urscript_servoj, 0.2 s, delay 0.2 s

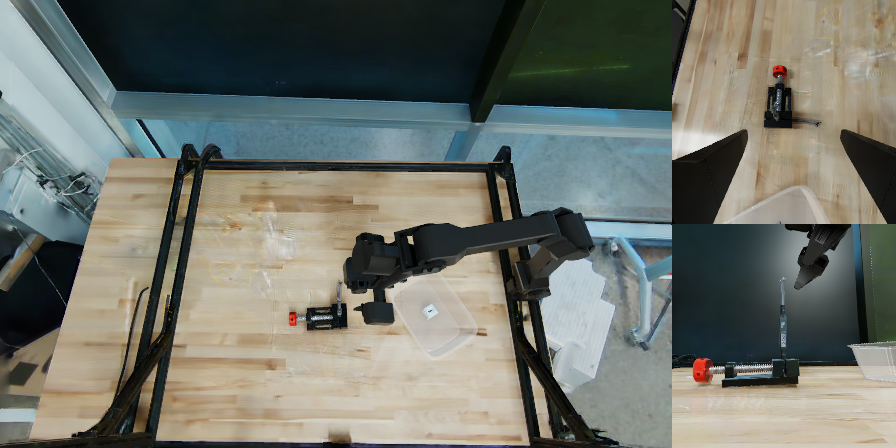R joints 7 100 89 -49 1 2, 432 53 182, 49 5 -87, 8 -100 -1, 86. Camera 475 302 1038, 0 -42 -91, -100 -2 0
servoj([0.1265, 1.7379, 1.5463, -0.8586, 0.0138, 0.0399])
rq_move(0)

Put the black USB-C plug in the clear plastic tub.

servoj([0.1798, 1.9338, 1.6539, -0.8877, 0.0208, 0.0548])
